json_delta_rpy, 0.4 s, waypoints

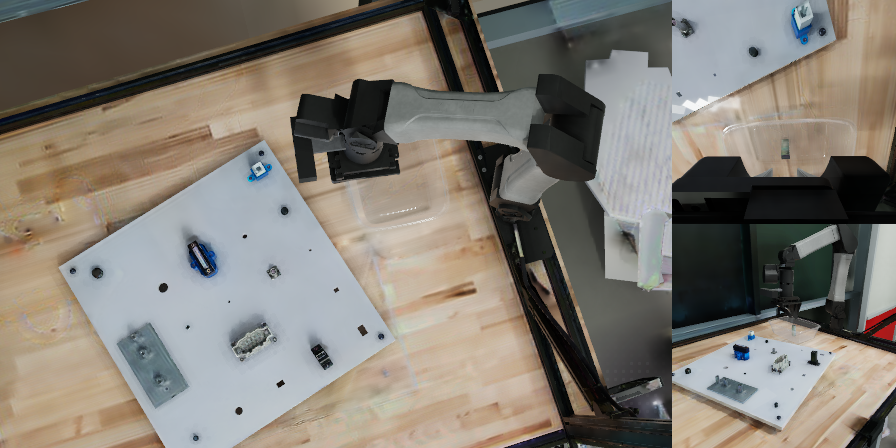R 182 -111 98, 3 0 -100, -14 -99 0, 36. Camera 358 212 1451, -5 -18 -98, -96 29 0

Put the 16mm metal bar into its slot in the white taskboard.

{"arm": {"position": {"x": -9.3, "y": 1.4, "z": -8.3}, "rotation": {"roll": 0.8, "pitch": 2.6, "yaw": 0.0}}}
